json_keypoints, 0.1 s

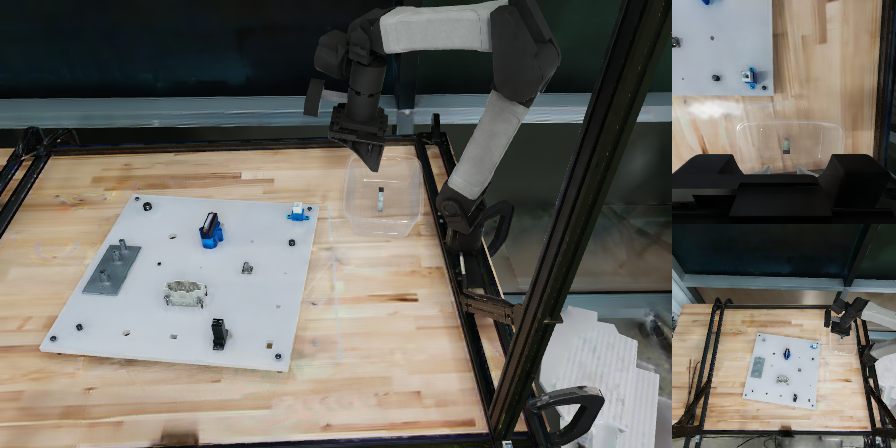R 153 -124 126, 13 0 -99, -13 -99 -2, 41. Camera 260 744 727, -3 -75 -66, -100 4 0
{"arm": {"points": [137.3, -124.4, 245.0, 157.5, -93.9, 126.6, 149.4, -154.6, 125.5]}}

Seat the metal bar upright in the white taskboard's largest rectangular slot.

{"arm": {"points": [135.5, -128.8, 229.3, 146.4, -97.6, 109.9, 138.6, -158.6, 109.1]}}
